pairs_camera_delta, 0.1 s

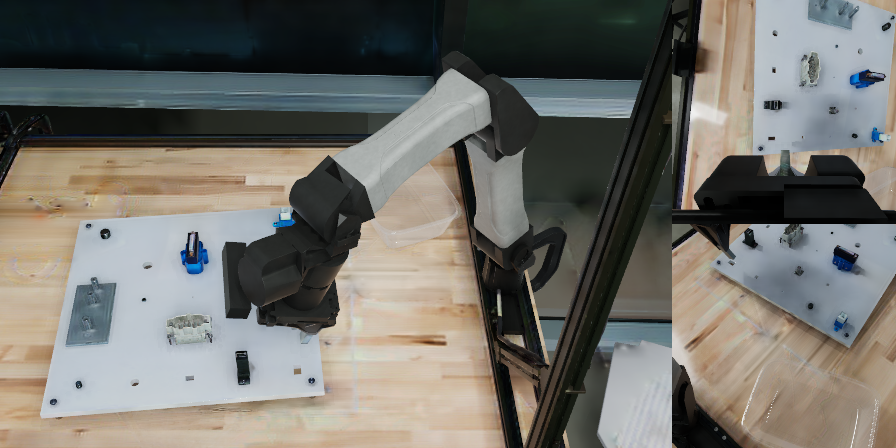R -30 135 1037, -31 56 77, -13 -83 55, 13. Camera 926, 0 -73 -69

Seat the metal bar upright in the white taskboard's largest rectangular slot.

position x=-5 y=+9 z=-7 rotation rx=+0.0 ry=-0.2 rz=+1.7 grip=-13
